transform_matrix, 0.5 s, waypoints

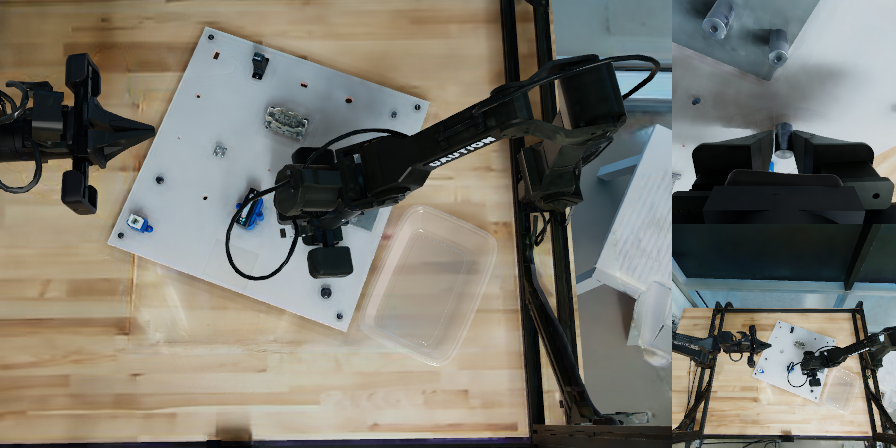R 367 49 45, 48 7 -88, -13 99 1, 16. Camera 327 327 1137, -1 -25 -97, -100 3 0
matrix: -0.870 -0.128 0.475 0.367 -0.109 0.992 0.067 0.049 -0.480 0.006 -0.877 0.045; gripper: 0.016

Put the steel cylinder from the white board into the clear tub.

matrix: -0.865 -0.131 0.485 0.367 -0.107 0.991 0.076 0.049 -0.490 0.014 -0.871 0.057; gripper: 0.000
